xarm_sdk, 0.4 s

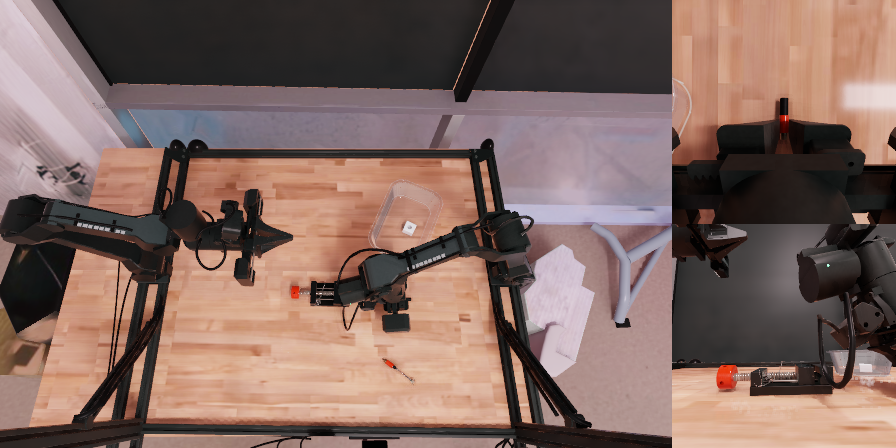R 278 64 13, -33 0 -94, -1 100 0, 9. Camera 468 303 1025, -3 -40 -92, -100 0 3
arm.set_servo_cartesian([277.7, 64.1, 13.2, -180.0, -19.3, -179.3])
arm.set_gripper_position(99)

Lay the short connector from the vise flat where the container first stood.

arm.set_servo_cartesian([277.3, 64.0, 13.2, -180.0, -19.2, -179.3])
arm.set_gripper_position(224)
